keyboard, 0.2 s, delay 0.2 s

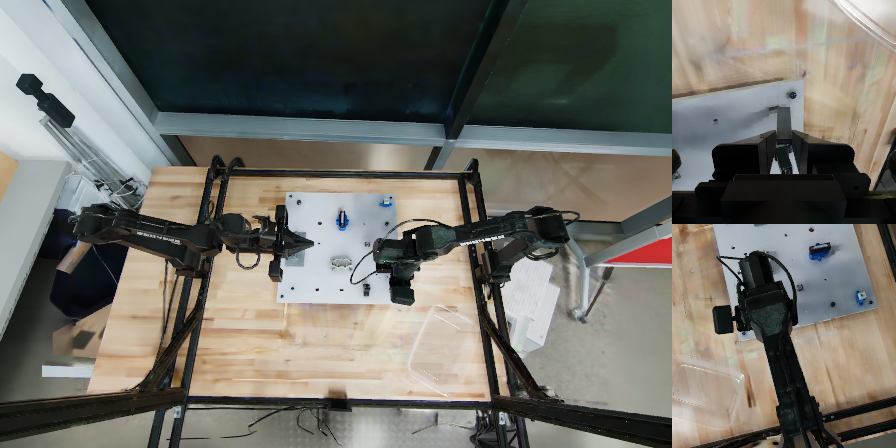R 171 938 229, -21 94 -26, -8 -28 -96, 16. Camera 1023, 1 91 41, 100 -1 0

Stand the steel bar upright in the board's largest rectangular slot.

> a2 f3 w2 j1 x16
